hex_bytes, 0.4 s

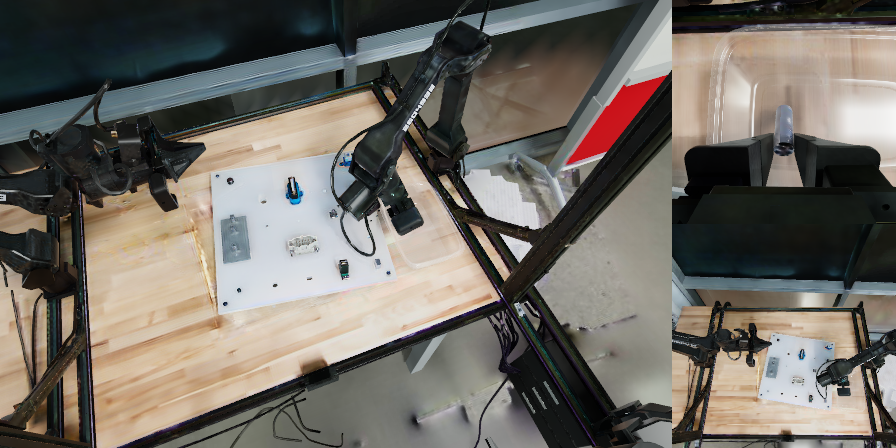R 153 805 554, 36 92 13, 33 1 -95, 16. Camera 856, 0 84 54, 100 0 0

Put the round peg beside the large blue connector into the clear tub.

7F380181E7E77F77EC7EB
